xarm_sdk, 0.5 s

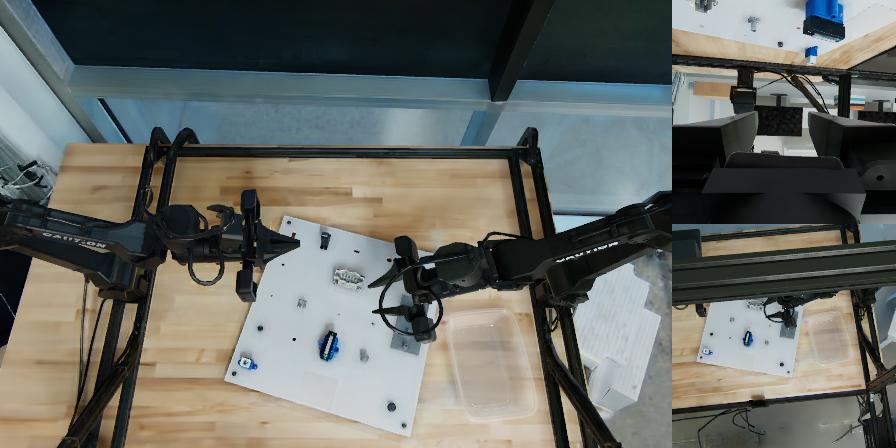R 395 56 182, 89 11 -44, -14 99 -4, 43. Camera 473 300 1024, 0 -42 -91, -100 0 0
arm.set_servo_cartesian([395.2, 56.1, 181.8, -174.3, 63.8, -166.7])
arm.set_gripper_position(453)

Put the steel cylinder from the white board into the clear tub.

arm.set_servo_cartesian([389.7, 118.2, 103.6, -178.8, 45.2, -162.0])
arm.set_gripper_position(445)
